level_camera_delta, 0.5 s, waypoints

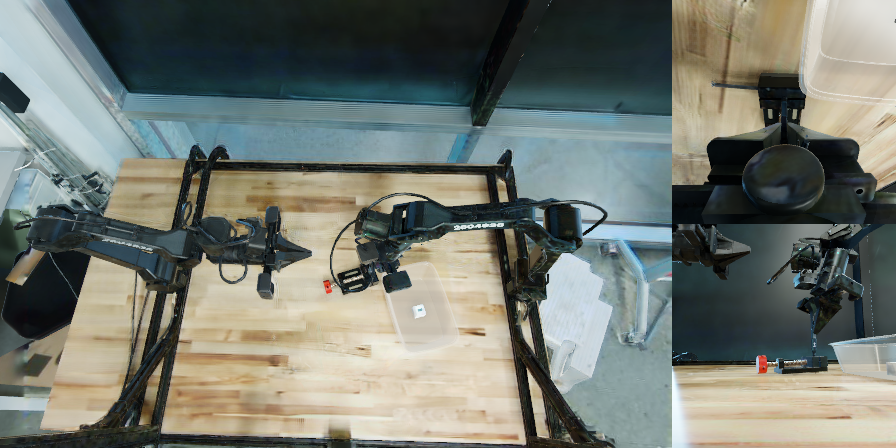R 86 932 316, -31 94 -10, 31 1 -95, 6. Camera 1027, -1 91 42, 100 1 0

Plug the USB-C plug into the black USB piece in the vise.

R504460500500500500525
